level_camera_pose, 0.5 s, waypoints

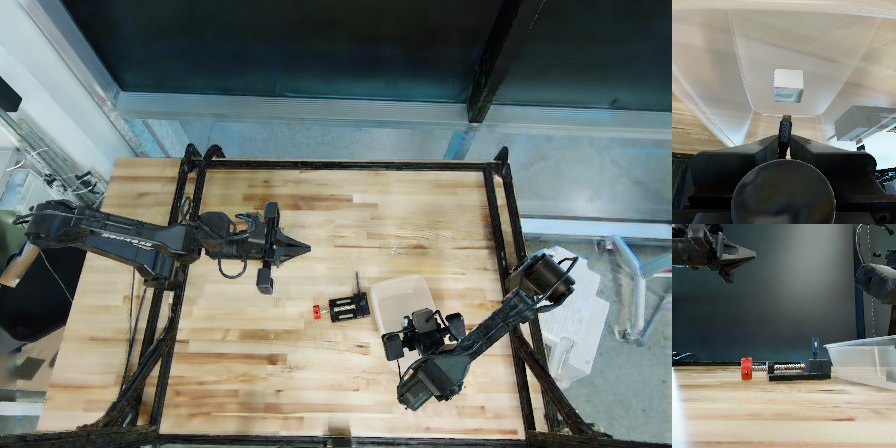R 182 962 192, -17 72 67, -96 3 -28, 10. Camera 1034, 0 91 42, 100 0 0
R546741298483572567404503472010

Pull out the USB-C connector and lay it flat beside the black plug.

R544734300487584552404502473000
